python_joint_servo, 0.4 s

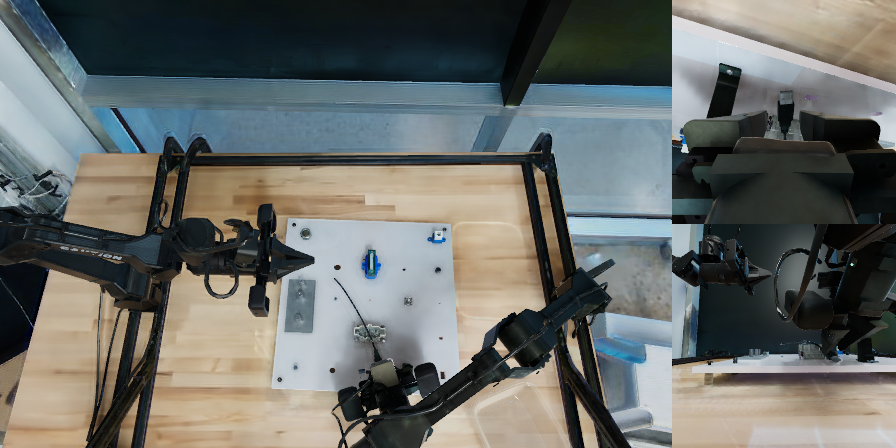R joints 34 146 124 -89 40 114, 407 142 56, 11 -67 -73, 96 27 -10, 29. Camera 482 281 1044, 1 -42 -91, -100 0 -2
arm.servo_j([0.590, 2.543, 2.164, -1.548, 0.693, 1.993])
arm.gripper.move(0.029)

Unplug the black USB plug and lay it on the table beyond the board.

arm.servo_j([0.581, 2.530, 2.122, -1.508, 0.698, 1.977])
arm.gripper.move(0.031)
